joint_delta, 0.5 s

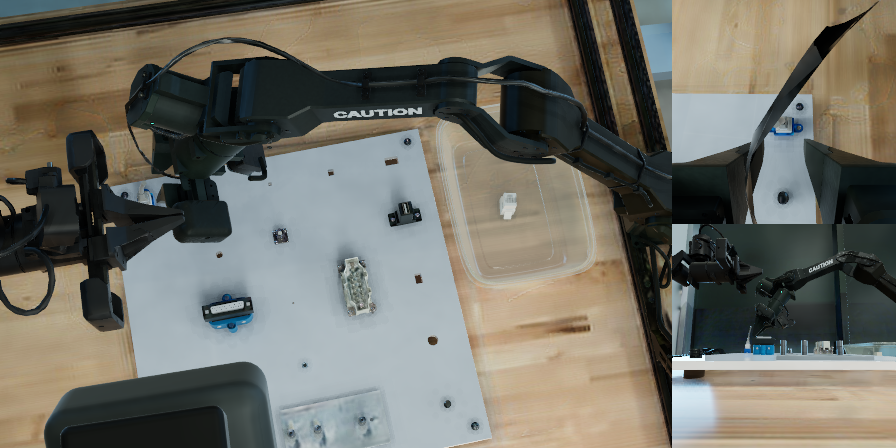R joints -13 132 115 -40 -9 166, 572 -101 102, 55 3 -83, 6 -100 0, 32. Camera 432 325 1271, -4 -29 -96, -99 14 0

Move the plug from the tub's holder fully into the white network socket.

R486378367511491488508
